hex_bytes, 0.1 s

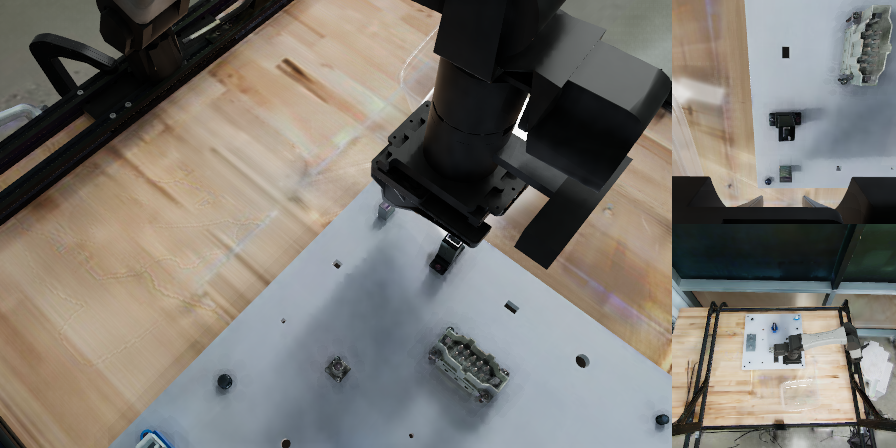R 58 437 261, 1 100 -2, -66 0 -75, 38. Camera 537, -1 89 45, 100 1 0

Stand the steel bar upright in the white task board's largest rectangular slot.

7F87FD80A80B7E38007AE
